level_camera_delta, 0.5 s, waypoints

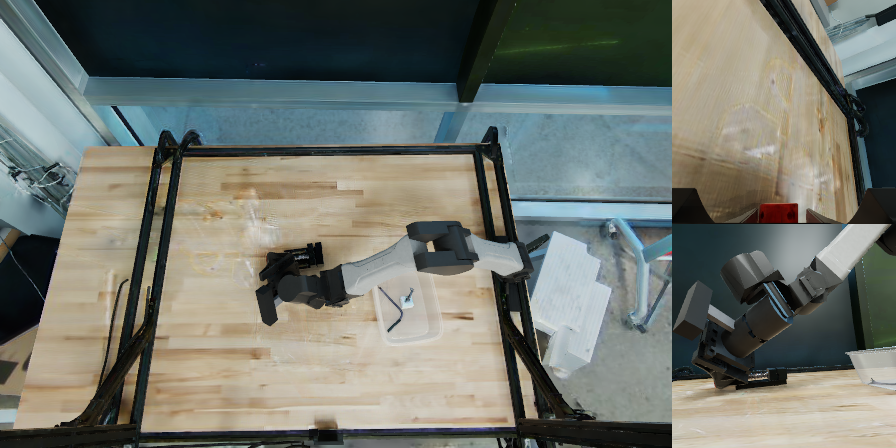R -154 1044 349, -79 42 45, -9 -80 59, 42. Camera 1072, 0 92 40, 100 0 0

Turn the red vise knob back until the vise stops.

R515436496454499490512
